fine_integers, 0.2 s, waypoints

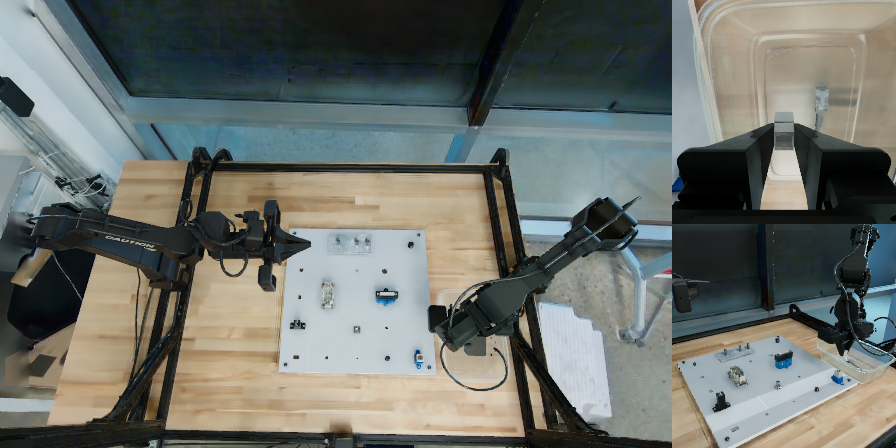R 173 117 56, 0 0 -100, -100 2 0, 15. Camera 467 306 1038, 2 -43 -90, -100 -2 -1
17336,11651,5631,21930,-22478,42,1550

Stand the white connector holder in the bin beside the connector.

17365,11732,4024,21744,-22820,-49,0
